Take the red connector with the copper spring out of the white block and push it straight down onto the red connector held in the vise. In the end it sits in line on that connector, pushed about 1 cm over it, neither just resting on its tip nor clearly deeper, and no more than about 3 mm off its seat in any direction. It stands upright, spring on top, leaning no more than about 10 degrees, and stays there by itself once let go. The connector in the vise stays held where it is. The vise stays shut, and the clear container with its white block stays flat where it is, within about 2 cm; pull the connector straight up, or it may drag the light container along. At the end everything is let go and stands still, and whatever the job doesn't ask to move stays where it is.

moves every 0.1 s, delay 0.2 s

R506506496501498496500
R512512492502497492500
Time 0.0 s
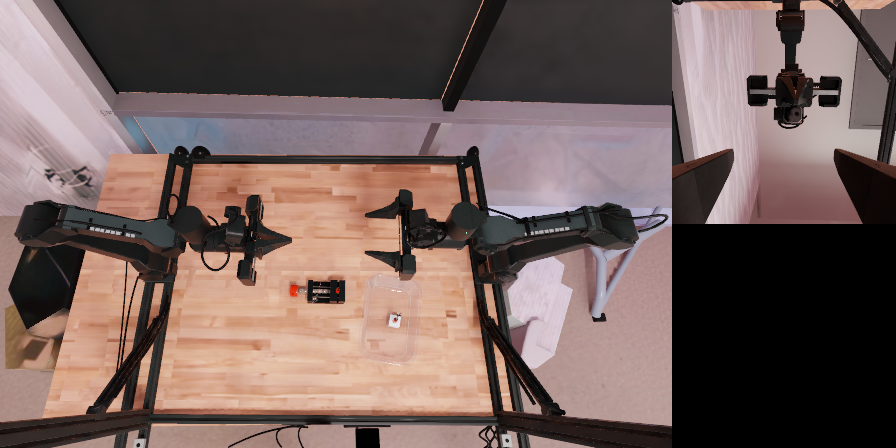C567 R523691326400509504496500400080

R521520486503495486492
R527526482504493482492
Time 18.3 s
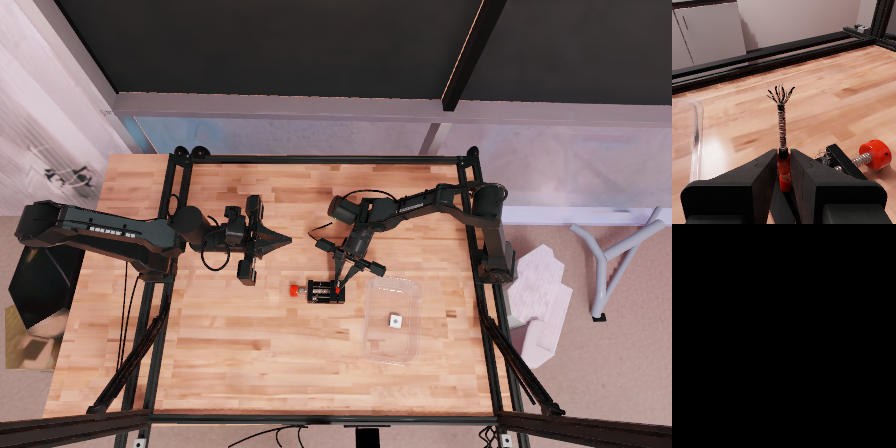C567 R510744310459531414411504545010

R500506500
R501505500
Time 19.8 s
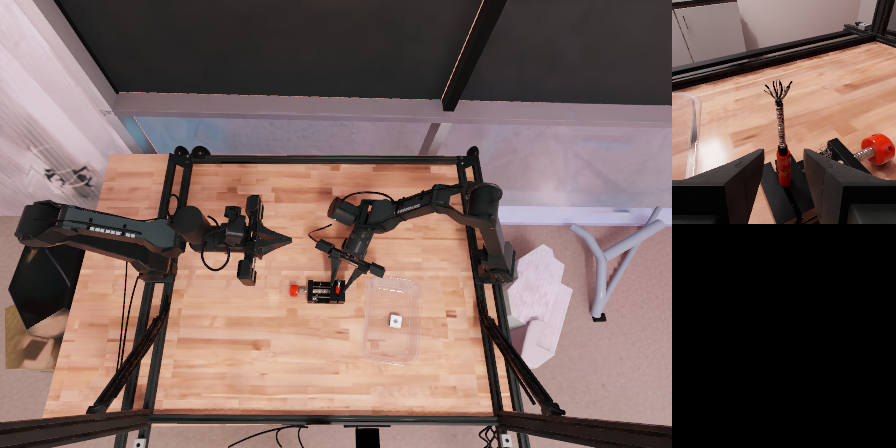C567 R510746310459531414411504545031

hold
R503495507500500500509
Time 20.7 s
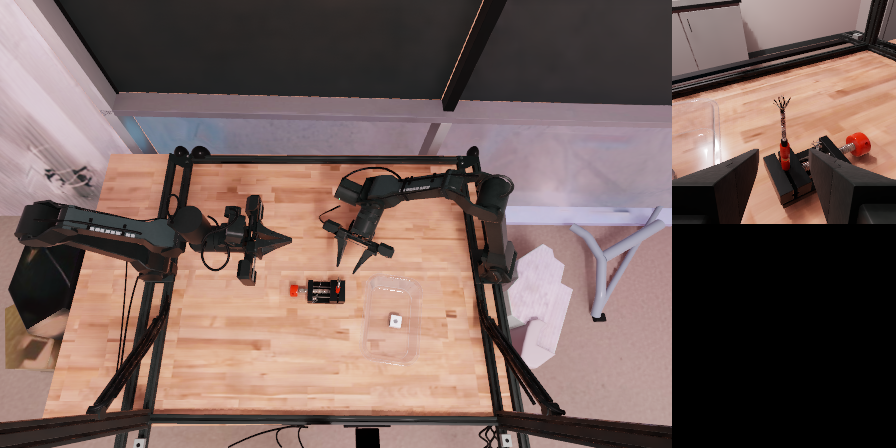C567 R515732321459531414410504544039

hold
hold
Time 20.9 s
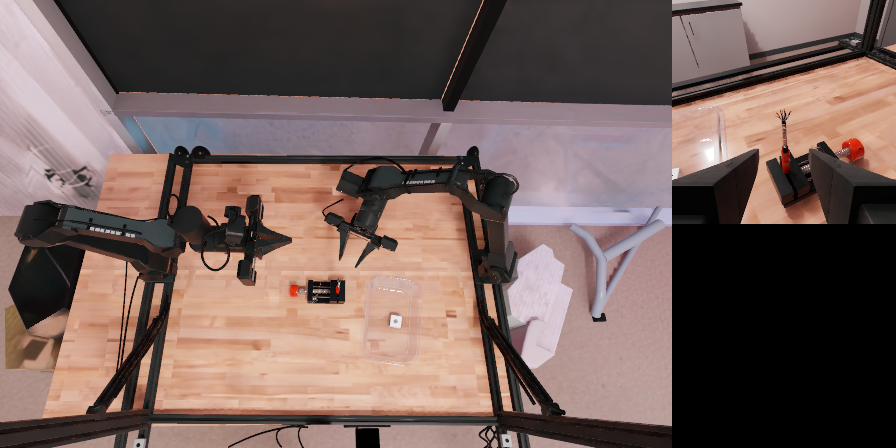C567 R515731322459531414410504544039

hold
hold
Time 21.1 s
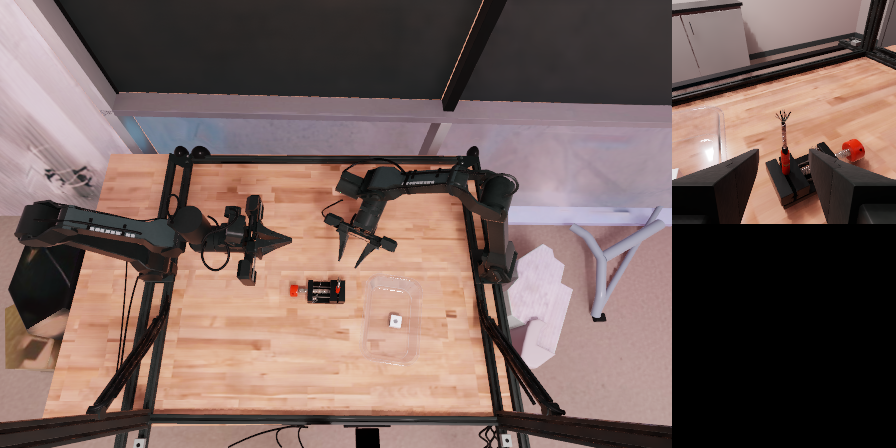C567 R515731321459531414410504544039

hold
hold
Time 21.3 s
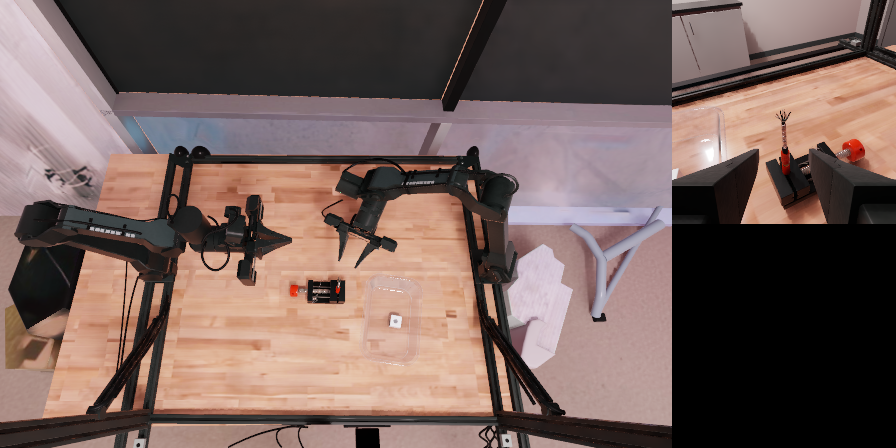C567 R515731321459531414410504544039

hold
hold
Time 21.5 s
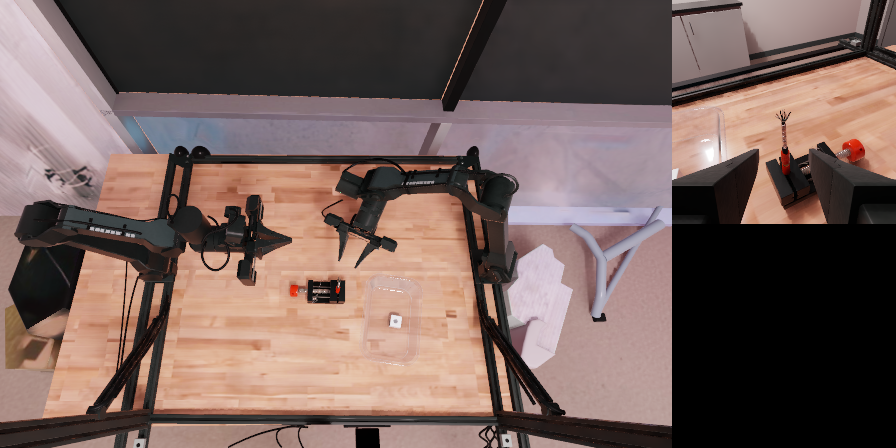C567 R515731321459531414410504544039

hold
hold
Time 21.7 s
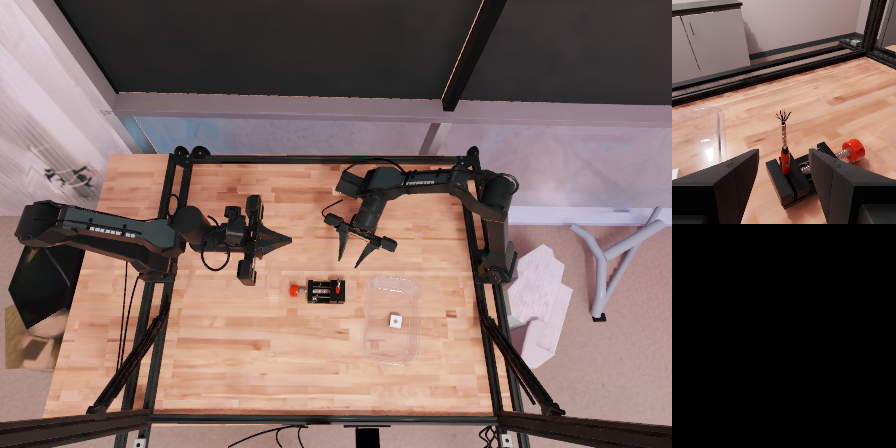C567 R515731321459531414410504544039

hold
hold
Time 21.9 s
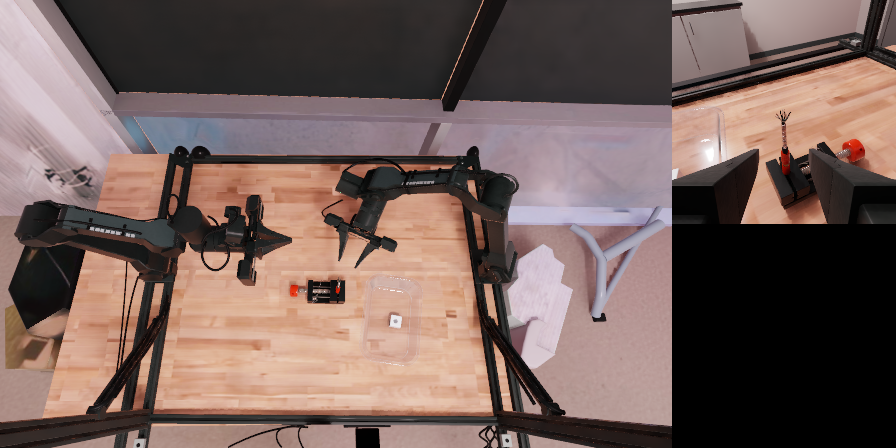C567 R515731321459531414410504544039

hold
hold
